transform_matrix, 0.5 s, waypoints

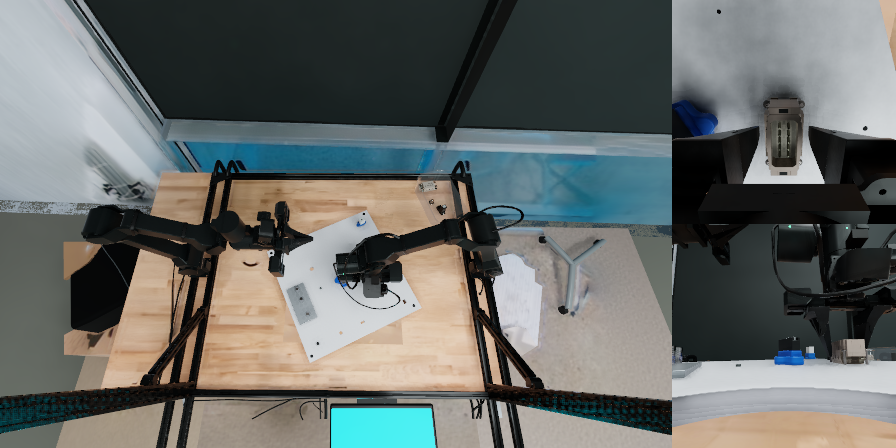R 368 37 52, -1 0 -100, -100 0 1, 45. Camera 466 308 1040, 1 -42 -91, -100 -2 0
matrix: -0.001 -1.000 -0.006 0.368 -1.000 0.001 -0.004 0.037 0.004 0.006 -1.000 0.052; gripper: 0.045

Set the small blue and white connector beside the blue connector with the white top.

matrix: -0.010 -1.000 -0.003 0.370 -1.000 0.010 -0.004 0.035 0.004 0.002 -1.000 0.069; gripper: 0.047
